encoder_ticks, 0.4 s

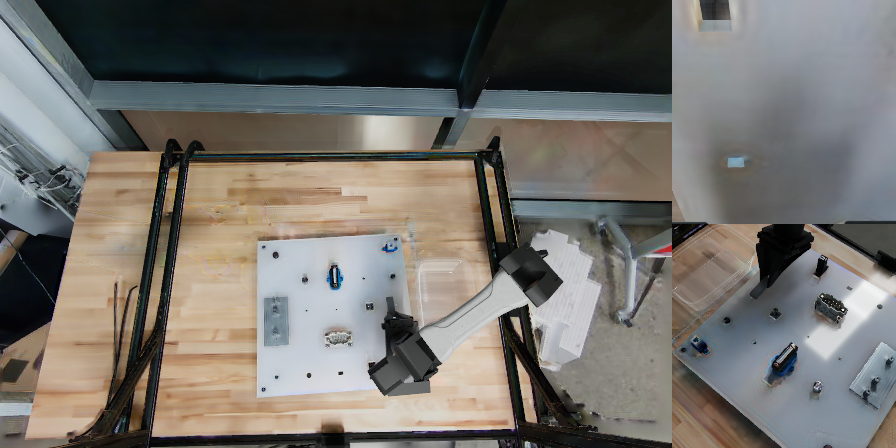R joints 34 115 87 -70 20 -58, 316 105 77, 7 -36 -93, 100 7 5, 13. Camera 471 268 1065, -2 -37 -93, -100 1 2
2439,3358,3037,1247,2271,1389,13

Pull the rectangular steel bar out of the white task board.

2457,3391,2993,1278,2309,1359,0
